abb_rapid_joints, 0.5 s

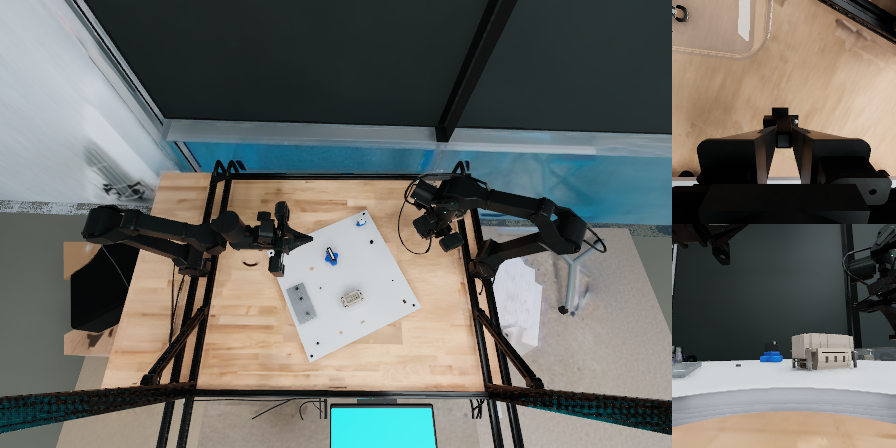R joints -31 75 51 -67 0 -56, 167 -101 114, 0 0 -100, -43 90 0, 13. Camera 466 308 1040, 1 -42 -91, -100 -2 0
MoveAbsJ [-31.0,74.7,51.2,-67.1,-0.2,-56.3], vmax, fine, tool0;
g_MoveTo 13.1;

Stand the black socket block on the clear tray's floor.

MoveAbsJ [-66.0,84.7,55.1,-60.8,0.9,-91.7], vmax, fine, tool0;
g_MoveTo 0.0;
